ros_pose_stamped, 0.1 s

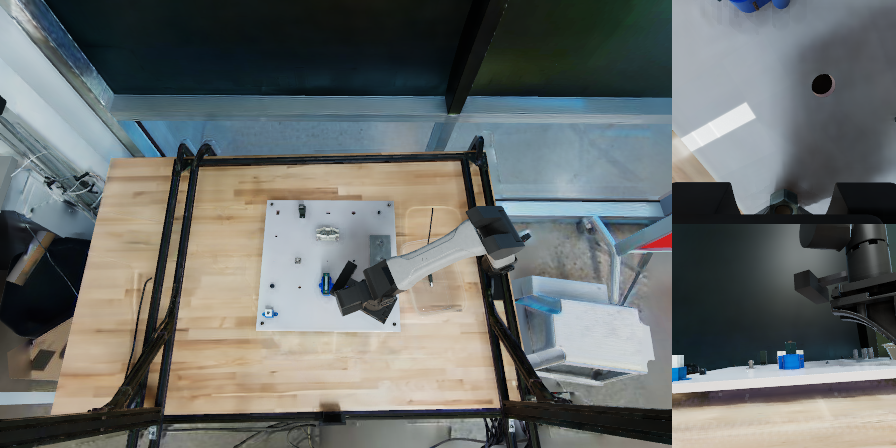R 315 141 46, 2 2 -100, -52 -86 -2, 20. Camera 439 317 1078, 0 -39 -92, -100 2 -1
pose: {position: {x: 0.3154, y: 0.1413, z: 0.0463}, orientation: {x: -0.963, y: 0.269, z: -0.007, w: 0.011}}
gripper: {position: 0.0202}

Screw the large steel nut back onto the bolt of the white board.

pose: {position: {x: 0.3142, y: 0.1392, z: 0.0463}, orientation: {x: -0.872, y: 0.489, z: 0.003, w: 0.005}}
gripper: {position: 0.0000}
